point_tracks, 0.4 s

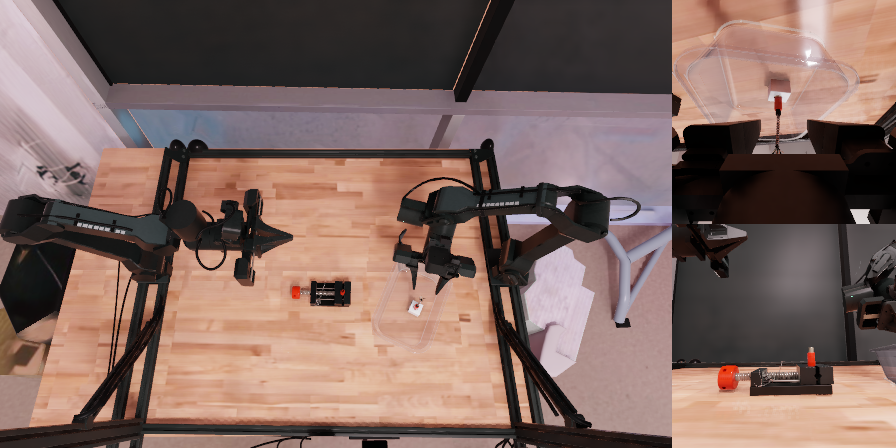R 214 150 974, -16 92 35, 98 20 -9, 50. Camera 1025, 3 -40 -92
0: (438.4, 241.3, 0.932)
1: (411.3, 283.8, 0.977)
2: (440.5, 290.1, 0.971)

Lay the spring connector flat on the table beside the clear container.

0: (434.6, 249.2, 0.940)
1: (409.7, 291.2, 0.986)
2: (435.1, 296.7, 0.981)
